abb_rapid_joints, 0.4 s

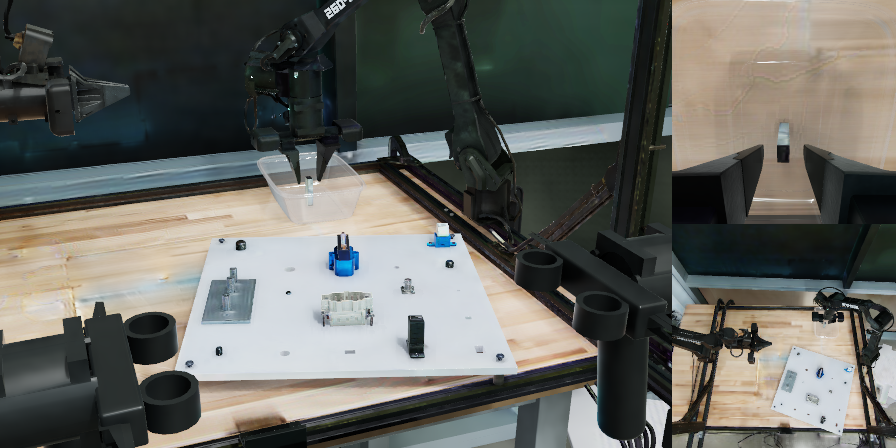R joints -47 107 70 -54 0 44, 221 -236 55, -1 1 -100, 100 -2 -1, 33. Camera 629 1070 532, -31 -87 -38, -94 33 -1
MoveAbsJ [-47.0,106.5,70.1,-54.4,0.2,43.9], vmax, fine, tool0;
g_MoveTo 32.7;

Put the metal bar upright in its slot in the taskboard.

MoveAbsJ [-47.0,107.3,68.9,-52.5,0.0,43.8], vmax, fine, tool0;
g_MoveTo 27.5;
